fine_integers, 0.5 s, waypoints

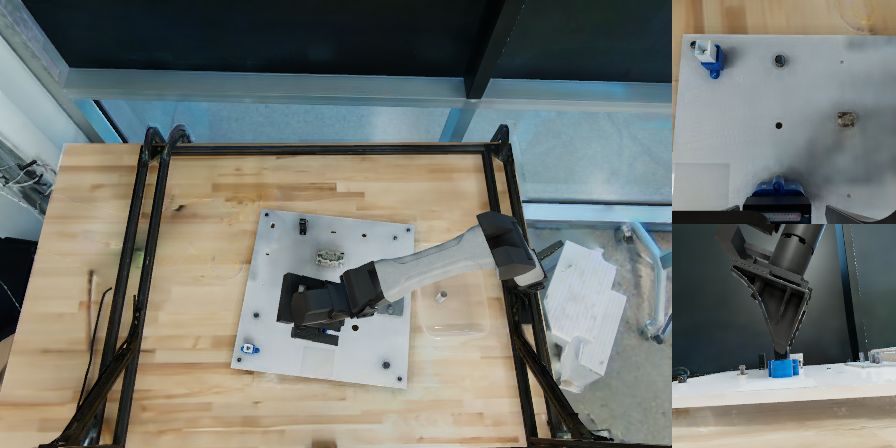R 463 99 72, 45 -7 -89, -11 -99 2, 74. Camera 454 310 1070, -2 -40 -92, -100 0 2
46262,9919,7228,30056,-1652,7236,7400

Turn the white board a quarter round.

46836,10135,5141,30040,-1678,7657,7400
